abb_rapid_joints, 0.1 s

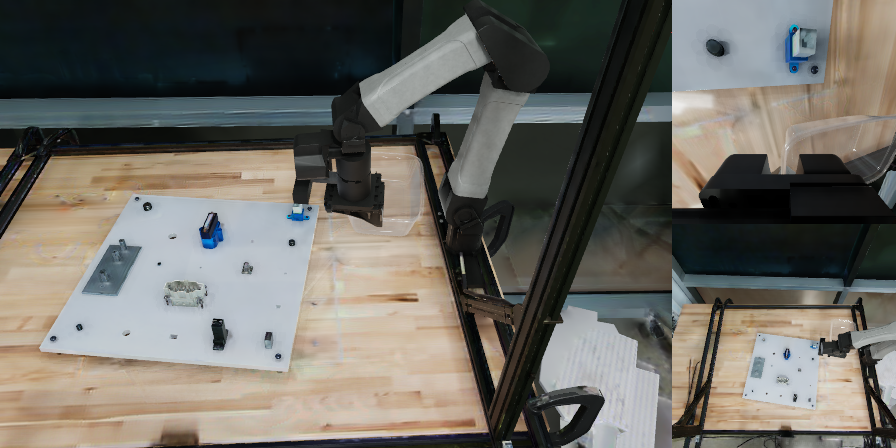R joints 0 80 46 -59 14 11, 153 -32 54, -6 -24 -97, -16 -96 25, 6. Camera 260 744 727, -3 -75 -66, -100 4 0
MoveAbsJ [0.4,80.2,45.6,-58.9,14.0,10.7], vmax, fine, tool0;
g_MoveTo 6.4;

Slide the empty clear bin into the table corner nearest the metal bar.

MoveAbsJ [7.8,80.5,46.7,-60.8,13.1,17.2], vmax, fine, tool0;
g_MoveTo 0.4;
